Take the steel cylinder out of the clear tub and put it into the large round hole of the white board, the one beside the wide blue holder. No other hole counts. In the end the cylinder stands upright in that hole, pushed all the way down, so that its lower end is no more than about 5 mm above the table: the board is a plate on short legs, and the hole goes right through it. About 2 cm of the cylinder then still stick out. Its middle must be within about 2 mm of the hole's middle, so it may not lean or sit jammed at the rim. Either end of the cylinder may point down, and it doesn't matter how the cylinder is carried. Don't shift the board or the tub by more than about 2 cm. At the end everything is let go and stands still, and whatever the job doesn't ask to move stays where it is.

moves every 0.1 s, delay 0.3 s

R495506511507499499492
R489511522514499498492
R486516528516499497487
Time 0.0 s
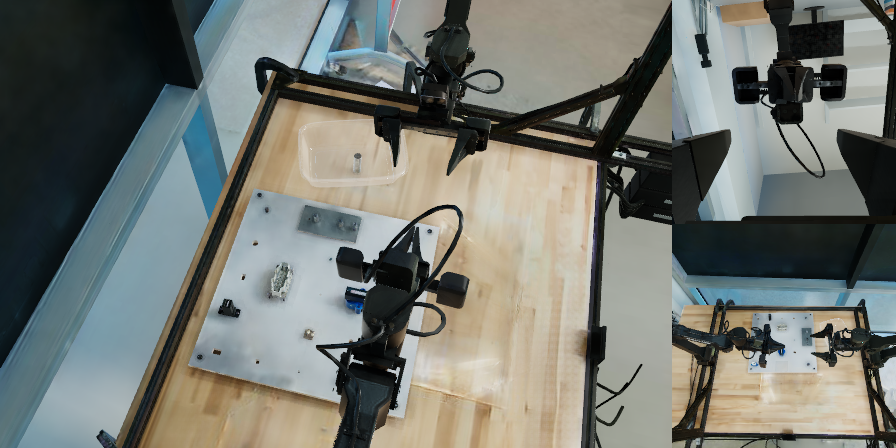C558 R533707401474504404596489474080

R486517529513499498491
R487516529511499498495
R486517529512499498491
R486519529512499498491
R486519529512499499494
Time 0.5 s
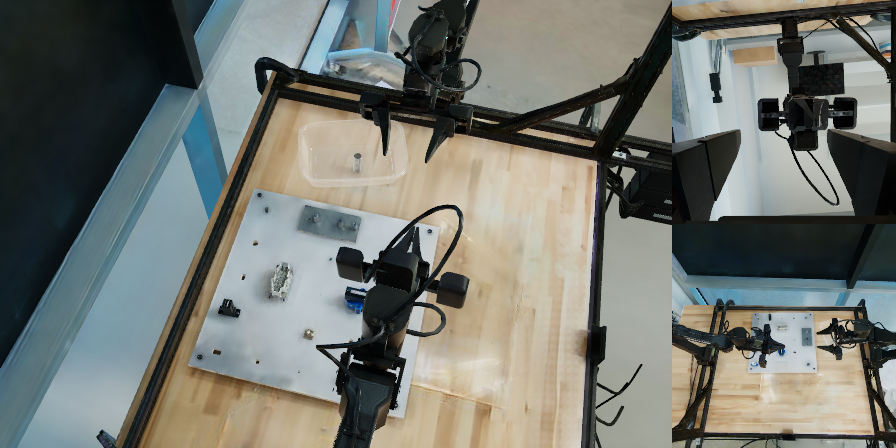C558 R528714413476525406596491473065

R487519528511499499491
R487520528512499498492
R487520527512499498495
R488523526512499499491
R488525525512498499492
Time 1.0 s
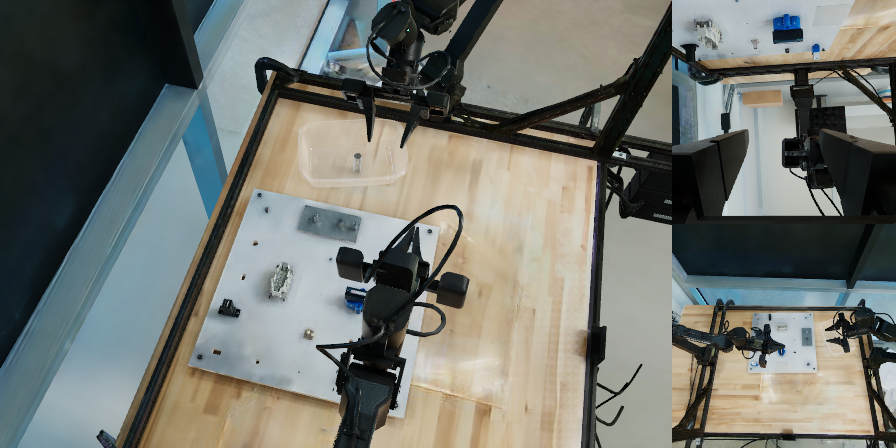C558 R521723428478544413596493473051

R488525524511499498495
R489527522511499498500
R490529521512499499500
R491530520512498498500
R492530516512499498500
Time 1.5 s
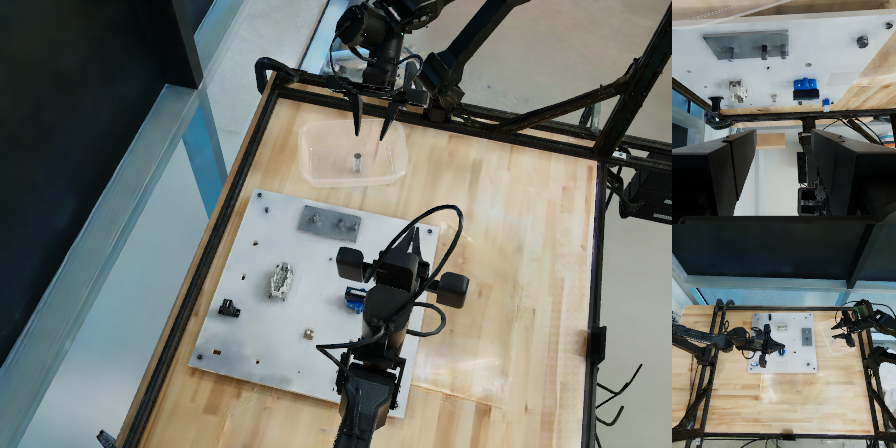C558 R515735441482562423596495473041

R494528511510499499500
R497524508508499499500
R497519506506500499500
R498515505506500499500
R498510503504500500500
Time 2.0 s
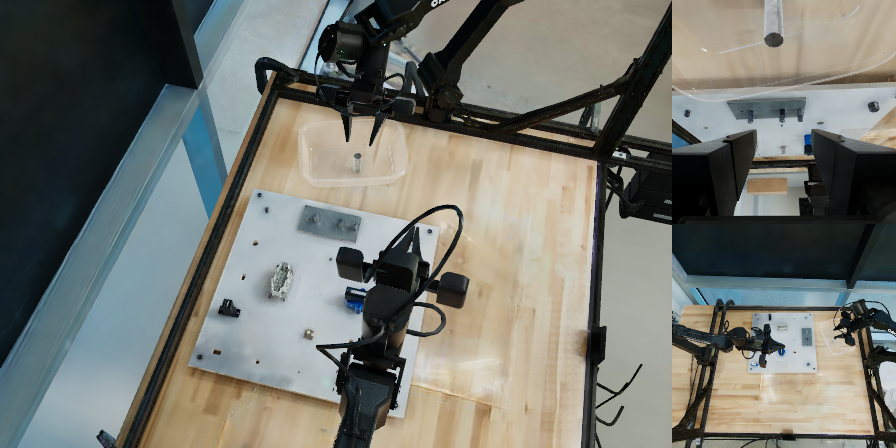C558 R511749448486576436597496474041

R499508502504499500500
R500508501505499499500
R500508501506499499500
R500507501505500499500
R499506501505500500500
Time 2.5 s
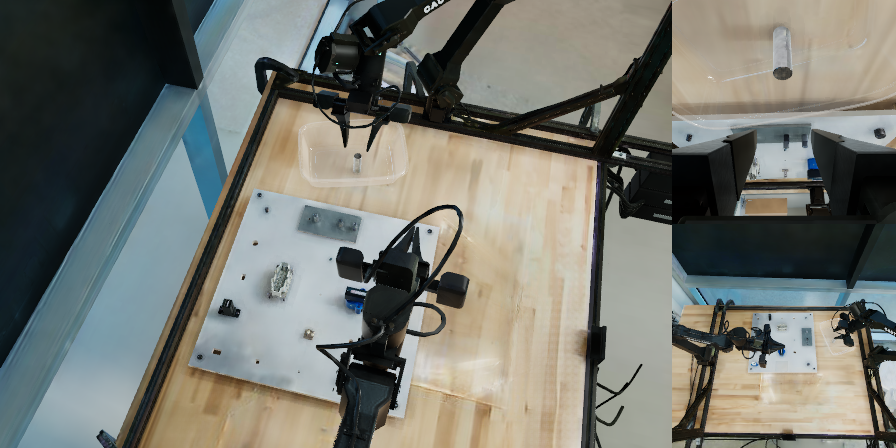C558 R510755450487581442597497475041

R499507501505500500500
R499506501505499500500
R499503501
hold
hold
